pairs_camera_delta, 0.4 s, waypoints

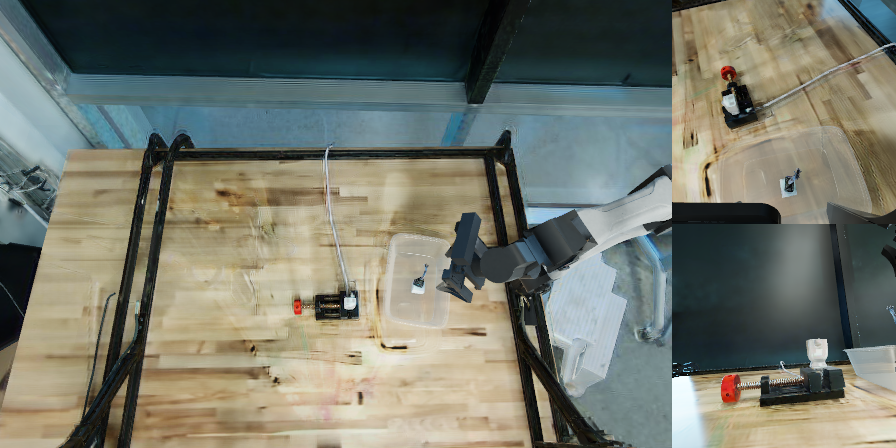R 227 98 936, -71 6 70, 33 -85 41, 73. Camera 1064, 2 -41 -91

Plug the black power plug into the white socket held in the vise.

position x=+7 y=+4 z=+16 rotation rx=+0.7 ry=+2.7 rz=-0.2
